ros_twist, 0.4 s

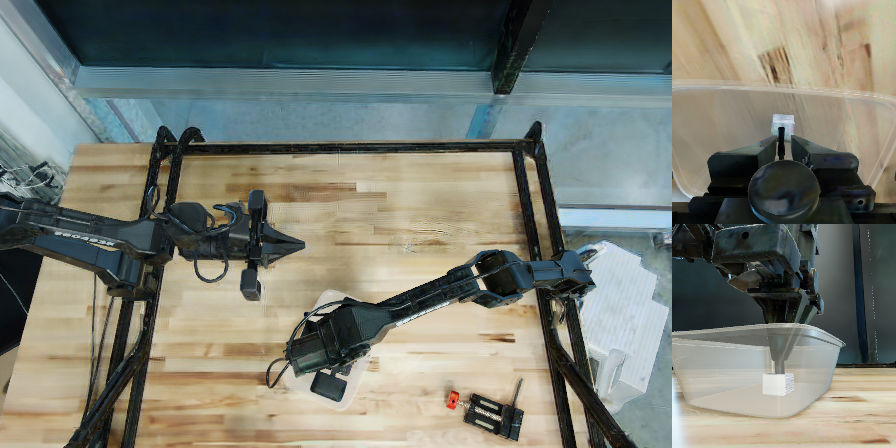R 474 148 50, 11 -4 -99, 34 94 0, 16. Camera 459 312 1032, 2 -42 -91, -100 -1 -2

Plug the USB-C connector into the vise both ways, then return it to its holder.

twist: {linear: {x: 0.000, y: 0.000, z: 0.000}, angular: {x: 0.00, y: 0.00, z: 0.00}}
gripper: {position: 0.000}
